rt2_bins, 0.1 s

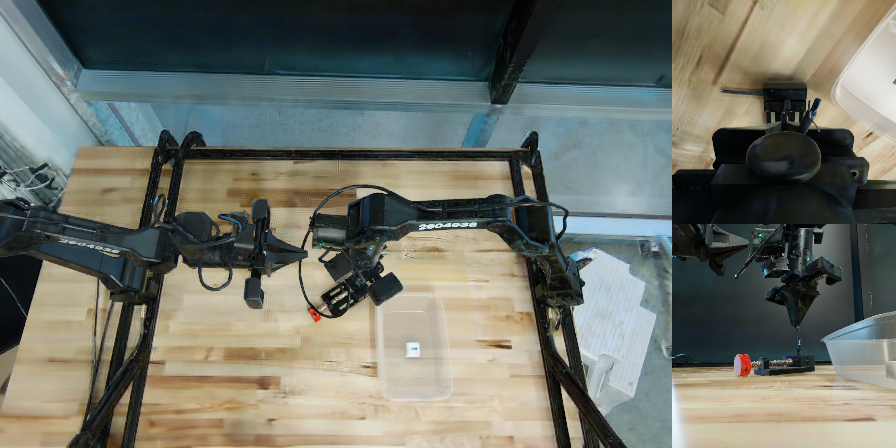R 434 -15 106, 9 8 -99, -56 83 1, 6. Camera 478 300 1025, 0 -42 -91, -100 -1 0

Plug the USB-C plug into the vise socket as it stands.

0 127 129 127 128 128 128 255
